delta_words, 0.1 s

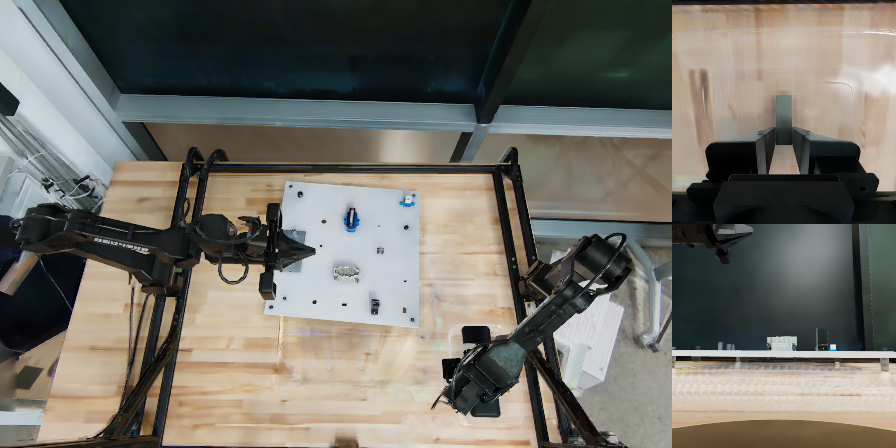R 322 1017 90, 17 99 0, -2 0 -100, 16. Camera 1044, 0 91 42, 100 0 0

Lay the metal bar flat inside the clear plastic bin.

R left 3 down 7 tipaway 0 close 16
